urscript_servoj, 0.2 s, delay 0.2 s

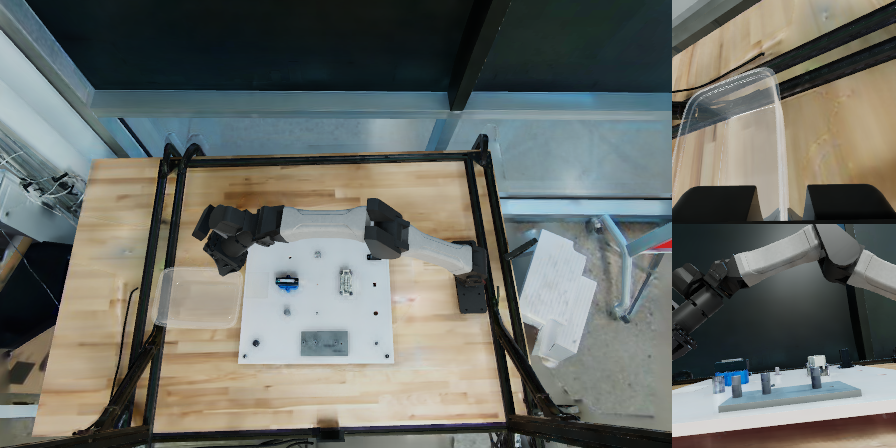R joints -7 149 135 -30 -19 18, 639 -14 73, 72 24 -65, -11 -89 -44, 5. Camera 365 279 1094, -1 -38 -93, -100 3 0
servoj([-0.1298, 2.5965, 2.3533, -0.5212, -0.3327, 0.3202])
rq_move(239)

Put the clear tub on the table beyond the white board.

servoj([-0.1299, 2.6196, 2.3177, -0.4677, -0.3070, 0.3322])
rq_move(255)
